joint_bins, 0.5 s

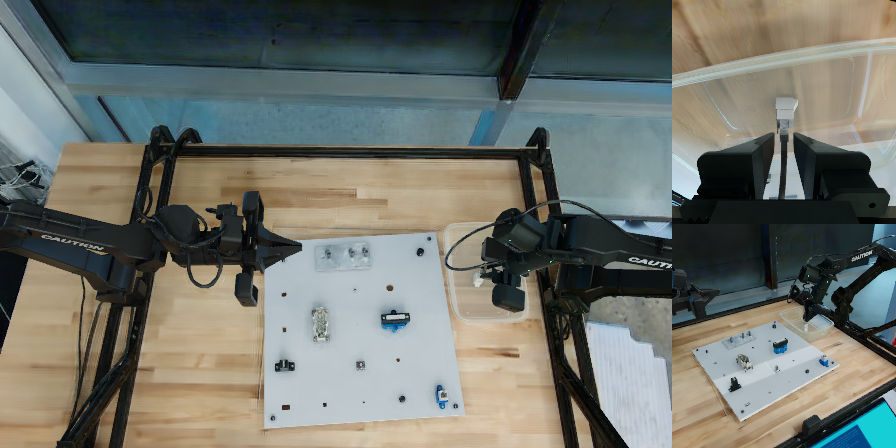R joints -19 41 23 -48 -4 -9, 164 -45 60, 41 -7 -91, 17 99 0, 18. Camera 469 310 1028, 1 -43 -90, -100 -2 0

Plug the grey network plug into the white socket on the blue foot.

128 128 131 125 128 128 0
